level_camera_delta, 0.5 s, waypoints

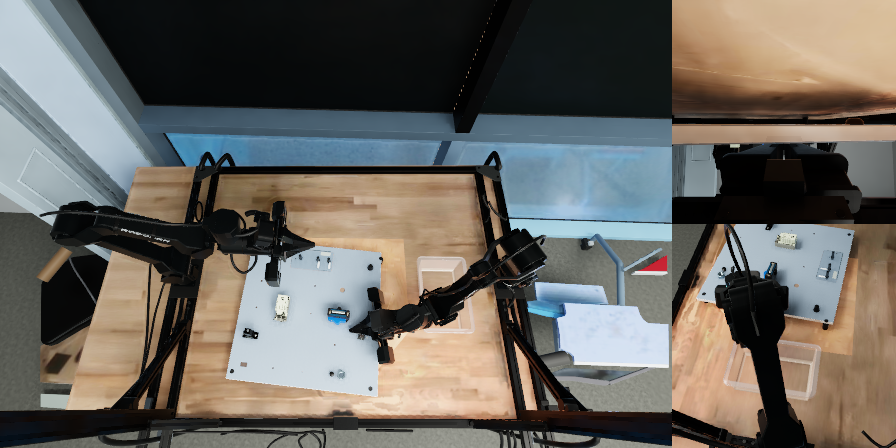R 41 994 178, -91 39 -10, 11 0 -99, 0. Camera 1036, -1 90 44, 100 1 0

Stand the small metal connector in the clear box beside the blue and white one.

R497500487500498500500
